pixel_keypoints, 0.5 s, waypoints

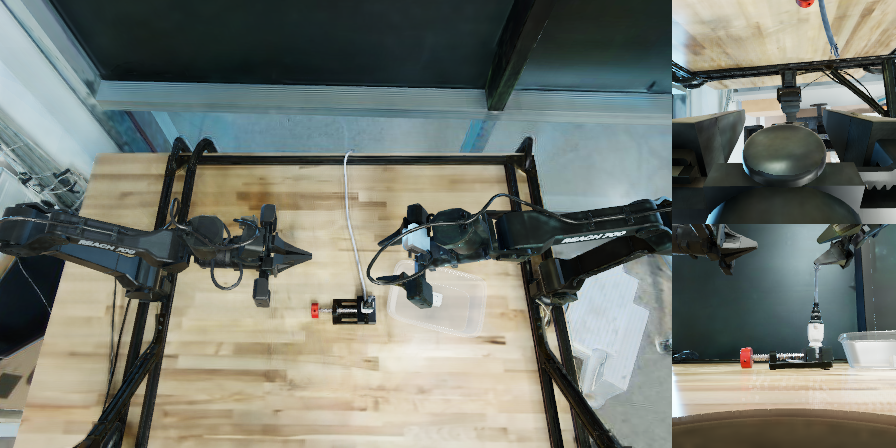R 90 71 838, -84 20 51, -8 88 -47, 68. Camera 1034, -2 -42 -91

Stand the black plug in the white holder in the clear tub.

R585557461541552496540611505
